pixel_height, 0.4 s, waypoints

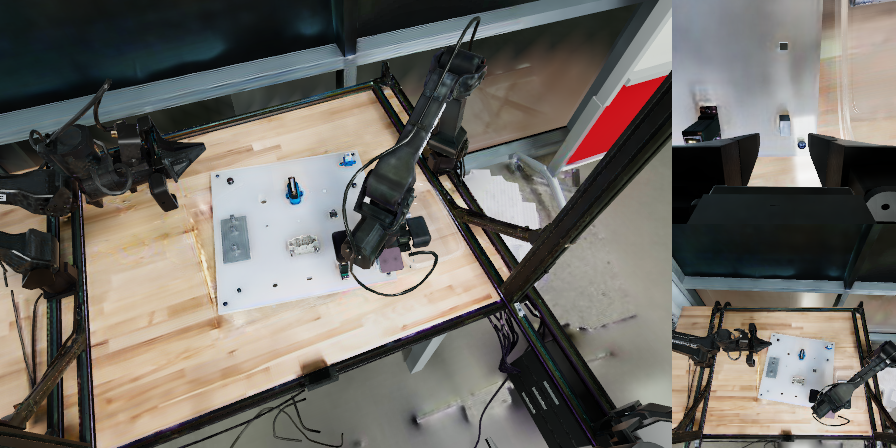R 88 775 415, 2 100 3, 98 -3 19, 40. Camera 856, 0 84 54, 100 0 0

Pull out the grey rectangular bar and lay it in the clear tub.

R377263047500500500501
